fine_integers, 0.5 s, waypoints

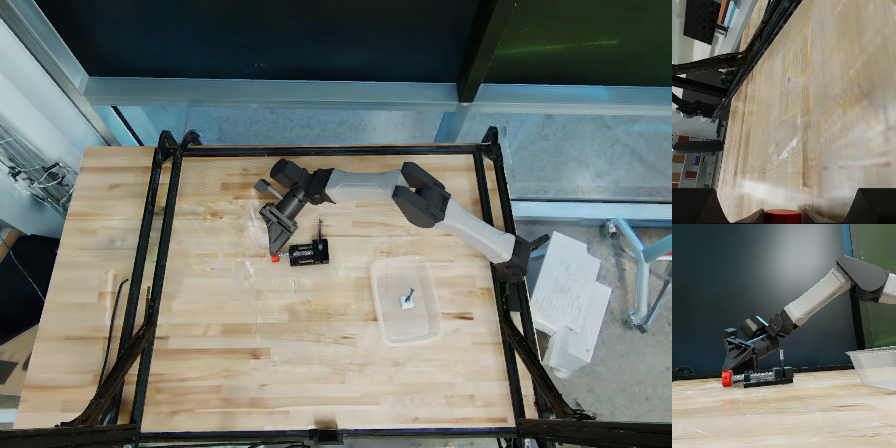R 593 -58 26, 65 67 -37, 3 -50 -86, 31. Camera 445 322 1072, -1 -40 -92, -100 1 0
59305,-5788,2633,-19841,3915,-7508,3097

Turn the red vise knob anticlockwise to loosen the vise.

59697,-5466,2715,-19668,3714,-7666,1827
